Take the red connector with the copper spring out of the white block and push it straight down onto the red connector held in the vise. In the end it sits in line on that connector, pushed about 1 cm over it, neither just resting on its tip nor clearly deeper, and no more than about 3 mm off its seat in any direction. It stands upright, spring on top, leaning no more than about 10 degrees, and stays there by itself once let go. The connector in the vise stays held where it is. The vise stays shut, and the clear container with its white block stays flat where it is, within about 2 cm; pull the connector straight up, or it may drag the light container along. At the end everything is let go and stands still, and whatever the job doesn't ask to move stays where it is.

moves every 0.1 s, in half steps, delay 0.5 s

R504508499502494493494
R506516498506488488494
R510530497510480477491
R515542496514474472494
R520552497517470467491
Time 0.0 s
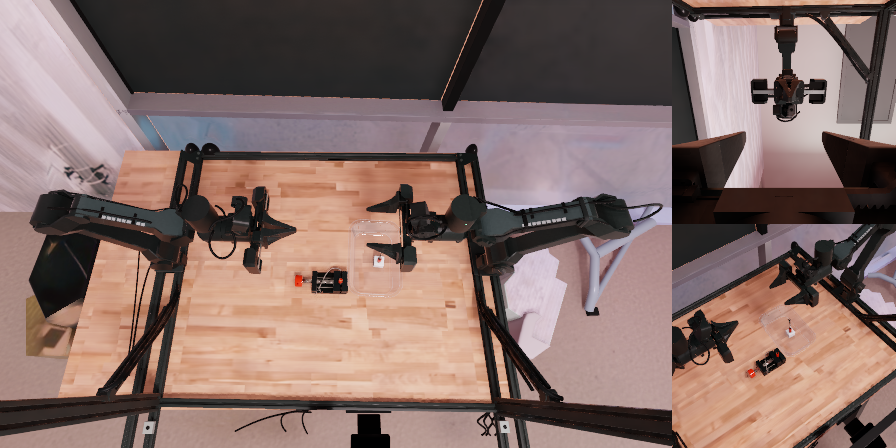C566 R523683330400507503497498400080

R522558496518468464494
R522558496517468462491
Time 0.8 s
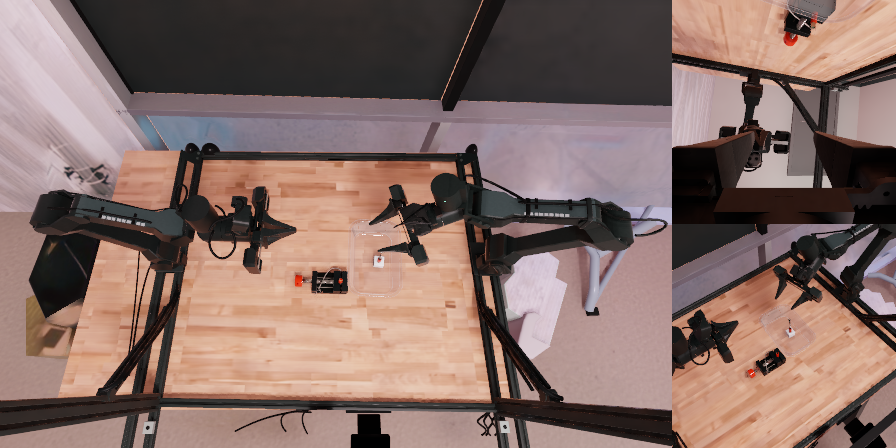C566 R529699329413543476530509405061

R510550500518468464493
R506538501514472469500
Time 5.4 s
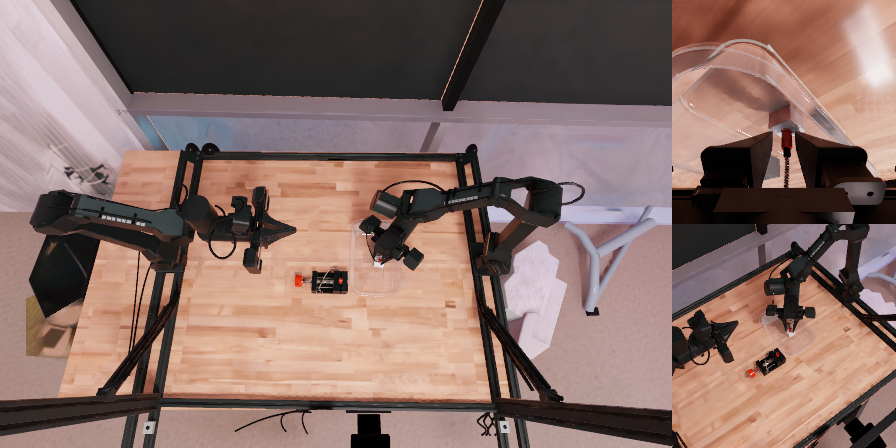C566 R538748332465585461575500434023

R501502502500500500489
R501500502500500500491
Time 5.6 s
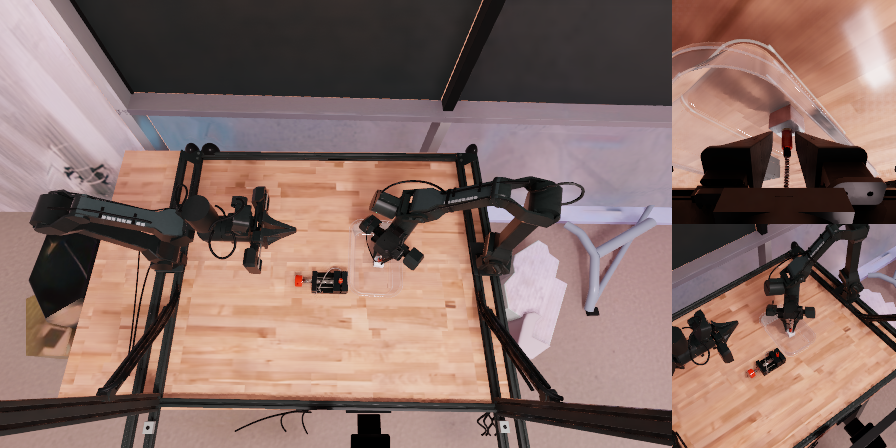C566 R538748332466586462575501434023

R500500500500500500491
R498500501501500502491
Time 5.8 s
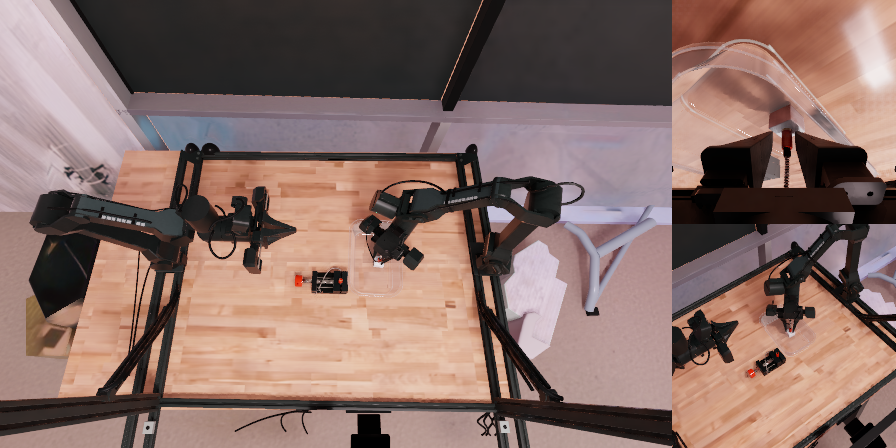C566 R539748332466586461575500434011

hold
hold
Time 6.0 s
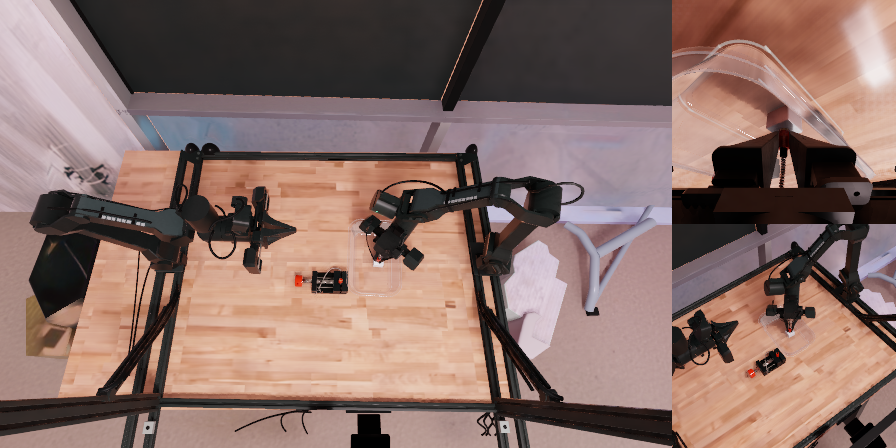C566 R539748332466585461575500434010

hold
hold
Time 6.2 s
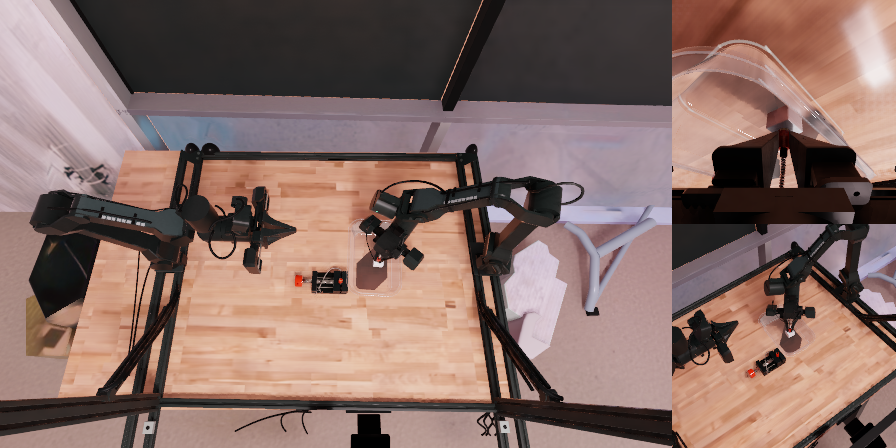C566 R539748332466585461575500434010

R499494498
R498490497
R498480497
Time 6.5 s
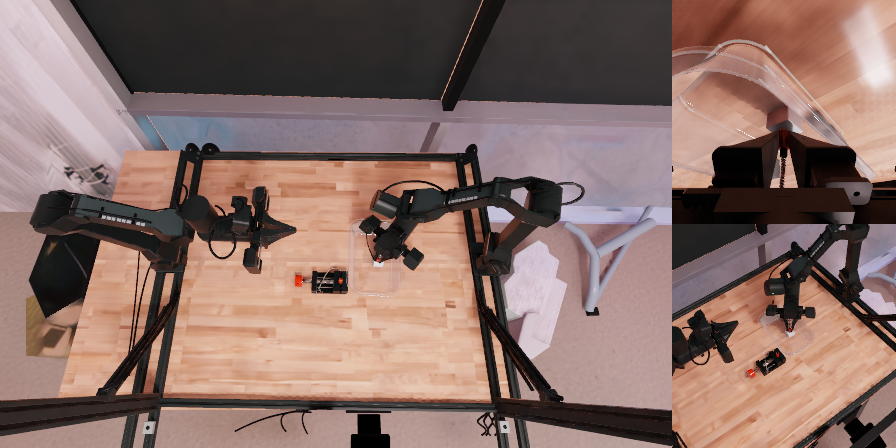C566 R539748332465585461575501434010

R497470500
R497454500
R499444498
R491430494
R484422489498496501491
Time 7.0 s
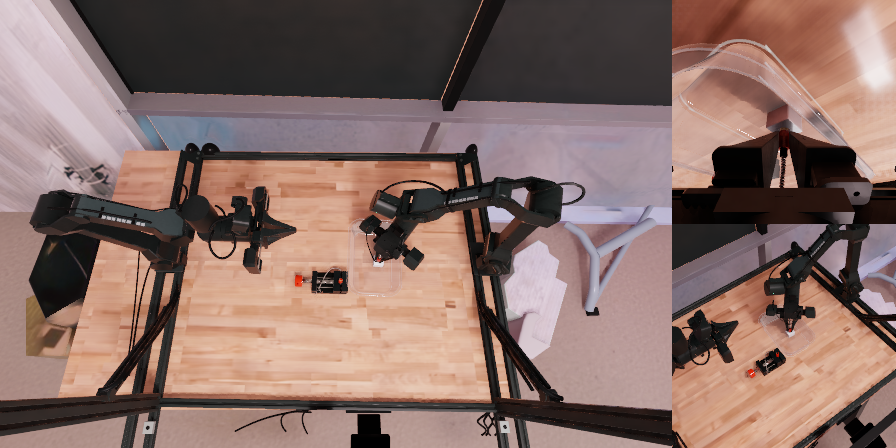C566 R539748332466586462575501434010

R454430472497494502491
R429446456497492502491
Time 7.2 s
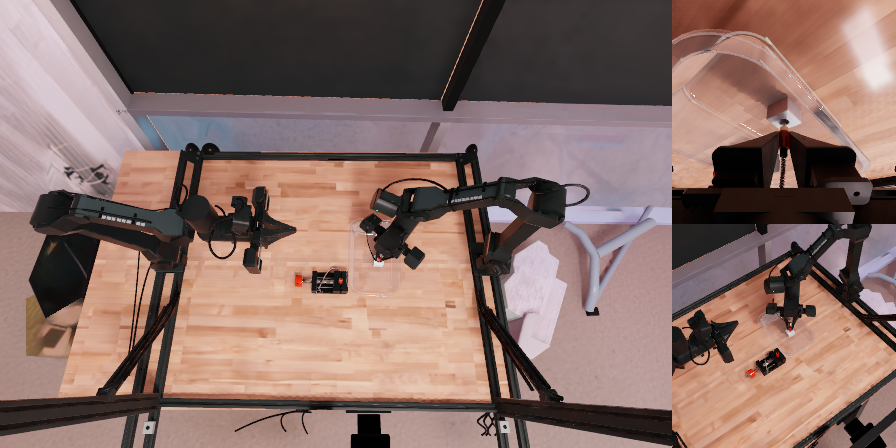C566 R538745332466586462575501434010

R414472443497490502491
R409490443497492502491
